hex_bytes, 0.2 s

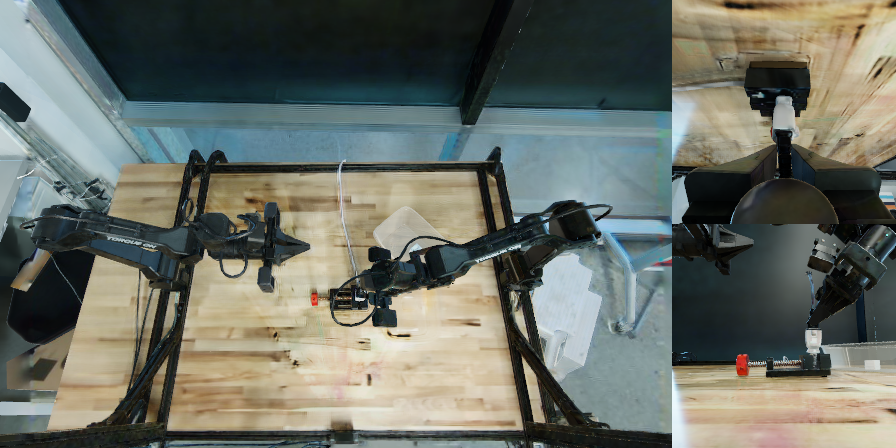R 55 924 247, -64 76 0, 2 2 -100, 12. Camera 1019, -1 90 43, 100 1 0

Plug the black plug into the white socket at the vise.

7DF7FF7F080B7E1806FFF
